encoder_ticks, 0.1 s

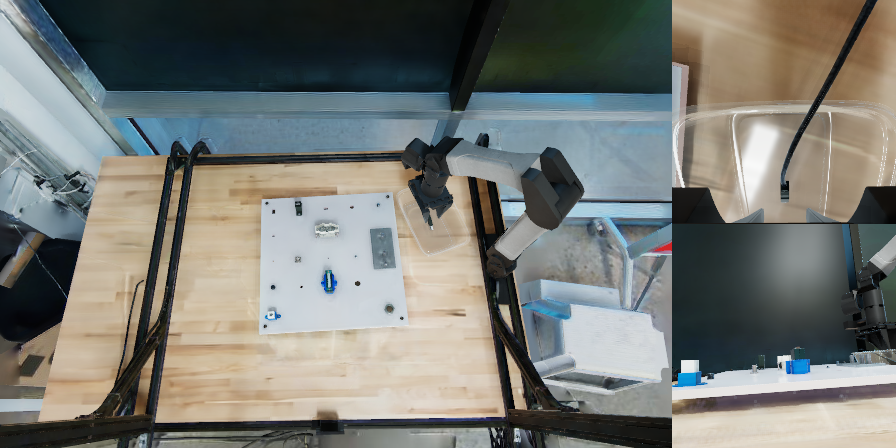R joints -45 91 57 -58 0 28, 169 -137 53, -2 2 -100, -95 -31 1, 36. Camera 432 317 1076, 0 -40 -92, -100 2 -1
1541,3081,2697,1392,2045,2362,36

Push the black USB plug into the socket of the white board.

1536,3080,2691,1400,2045,2362,36
